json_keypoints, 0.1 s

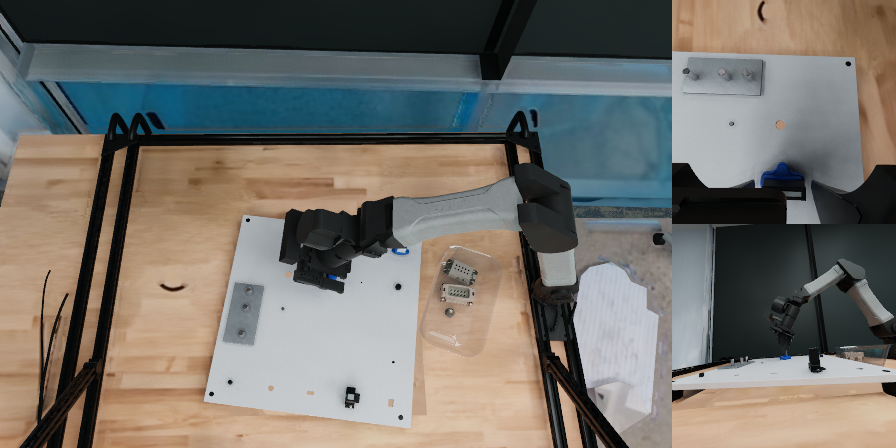R 452 -30 64, 49 -5 -87, -10 -99 0, 68. Camera 450 313 1056, -2 -41 -91, -100 1 2
{"arm": {"points": [392.6, -23.8, 168.1, 456.1, 13.7, 63.7, 447.3, -73.8, 64.0]}}

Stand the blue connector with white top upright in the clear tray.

{"arm": {"points": [392.9, -23.7, 165.6, 456.9, 12.7, 61.2, 446.7, -74.5, 61.5]}}
